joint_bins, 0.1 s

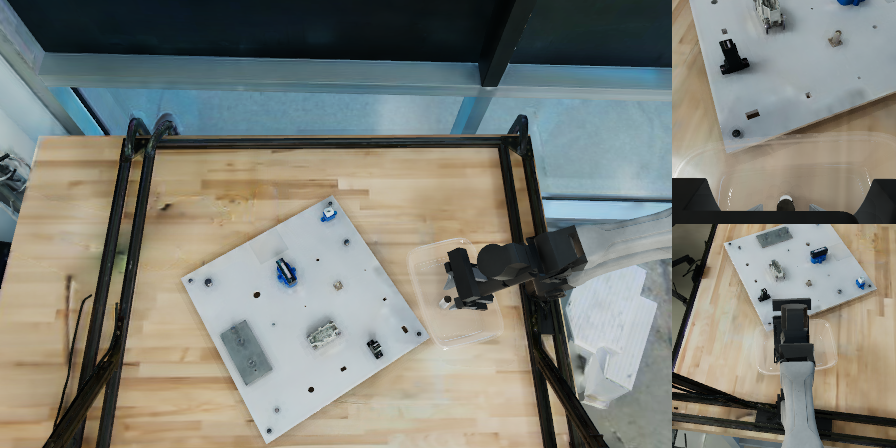R joints 8 38 21 -28 -1 -1, 200 33 59, 68 13 -72, 18 -98 0, 40. Camera 451 300 1072, -1 -39 -92, -100 0 1

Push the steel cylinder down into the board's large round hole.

129 128 126 130 130 128 139
